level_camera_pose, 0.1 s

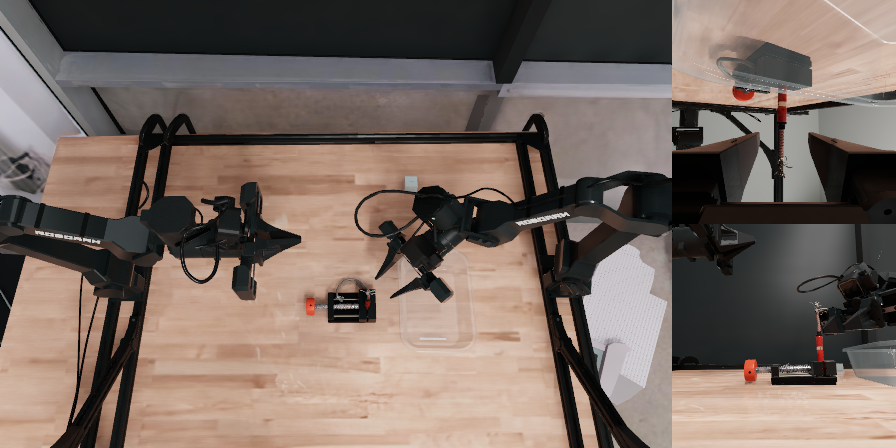R 100 917 283, -73 43 -53, 58 0 -81, 44. Camera 1012, 0 91 41, 100 0 0
R525729321427543447558500419044

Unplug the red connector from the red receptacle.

R522731319426542447559501419043
